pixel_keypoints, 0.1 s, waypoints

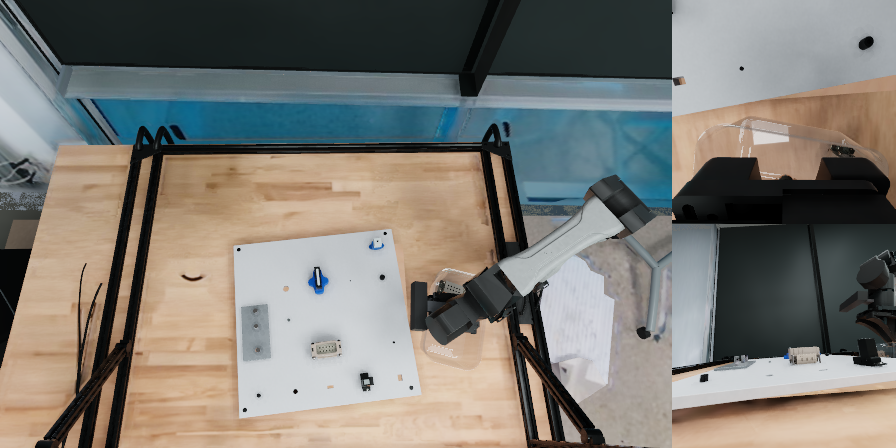R 265 210 996, -18 34 92, 7 -93 35, 16. Camera 1057, 1 -40 -92

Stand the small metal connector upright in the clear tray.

R639637520613661517612647512
